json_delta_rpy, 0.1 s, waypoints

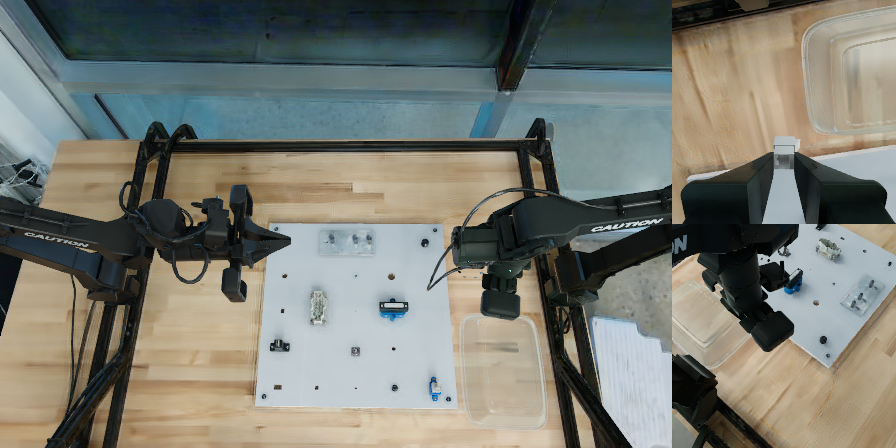R 169 6 126, 0 0 -100, 18 98 -1, 16. Camera 442 311 1013, 2 -43 -90, -100 -1 -2

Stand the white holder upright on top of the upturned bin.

{"arm": {"position": {"x": -10.7, "y": 49.9, "z": 0.0}, "rotation": {"roll": 0.1, "pitch": 0.1, "yaw": -0.1}, "grip": 0.00}}
